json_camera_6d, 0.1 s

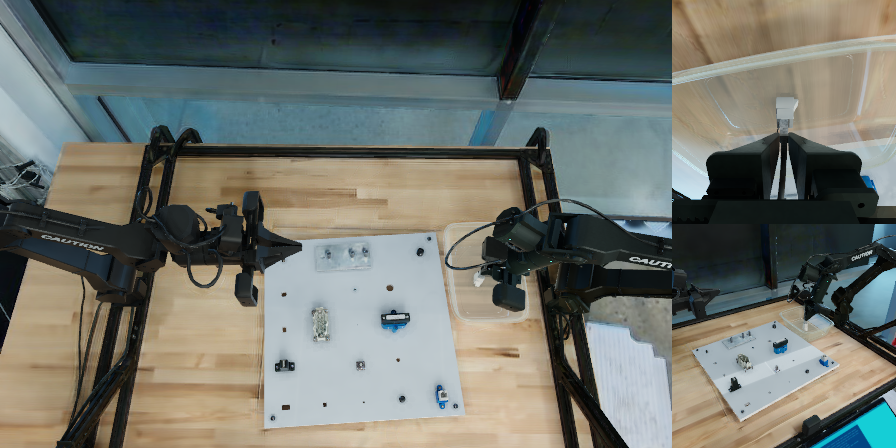R 314 98 1021, -41 32 86, -19 89 -42, 8. Camera 1028, 0 -43 -90
{"arm": {"position": [0.314, 0.098, 1.021], "rotation": [0.894, 0.330, 0.302, -0.187, 0.889, -0.418], "gripper": 0.008}}

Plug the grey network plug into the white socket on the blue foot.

{"arm": {"position": [0.313, 0.100, 1.024], "rotation": [0.895, 0.333, 0.298, -0.191, 0.888, -0.419], "gripper": 0.000}}
